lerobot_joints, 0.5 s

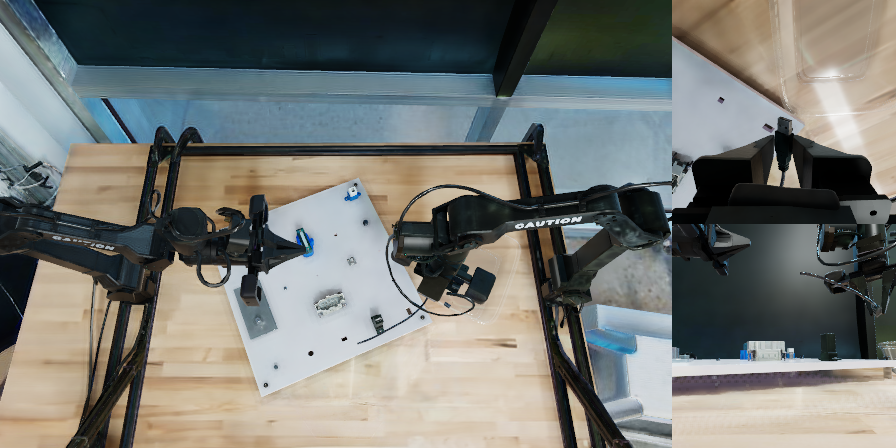R joints -2 89 71 -68 -7 -61, 285 10 123, 4 14 -99, -86 51 3, 16. Camera 476 293 1029, 0 -42 -91, -100 1 -1
{"j1.pos": -1.9, "j2.pos": 89.5, "j3.pos": 71.1, "j4.pos": -68.0, "j5.pos": -7.1, "j6.pos": -60.9, "grip.pos": 20}

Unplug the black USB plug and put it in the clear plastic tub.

{"j1.pos": -28.6, "j2.pos": 74.6, "j3.pos": 55.2, "j4.pos": -73.2, "j5.pos": -17.6, "j6.pos": -99.0, "grip.pos": 0}
